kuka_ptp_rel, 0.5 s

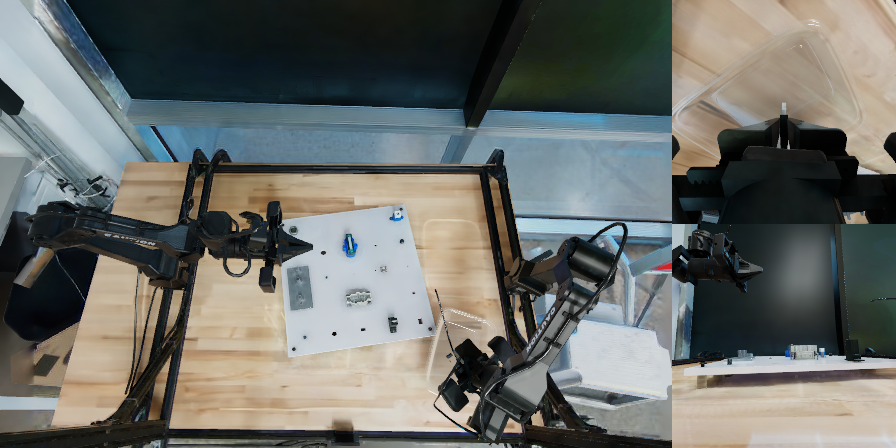R joints 59 103 68 -63 17 114, 187 213 78, 16 -26 -95, 81 59 -2, 7. Camera 480 287 1034, 0 -42 -91, -100 0 0

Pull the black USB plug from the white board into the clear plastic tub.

PTP_REL {A1 -3.64, A2 2.06, A3 -6.72, A4 11.17, A5 -6.86, A6 4.65}
GRIP(0.0)
